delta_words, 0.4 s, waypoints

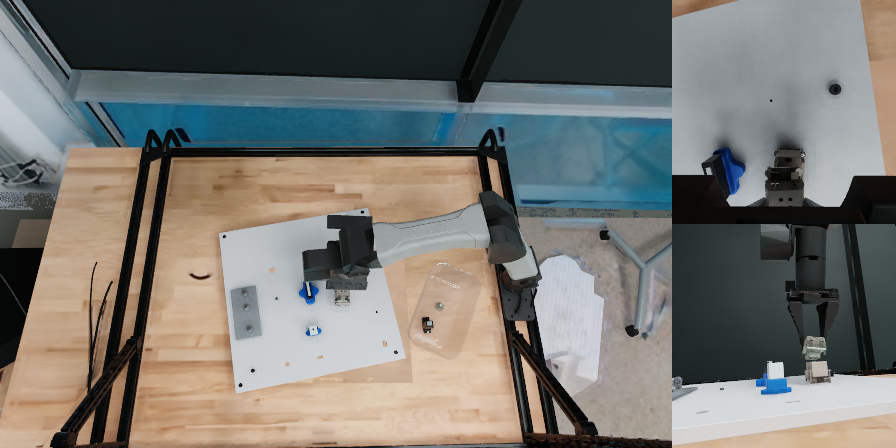R 38 973 274, -7 96 27, 100 8 0, 30. Camera 1072, 2 92 40, 100 -2 0

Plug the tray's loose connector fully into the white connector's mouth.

R right 1 down 9 tipright 1 close 30
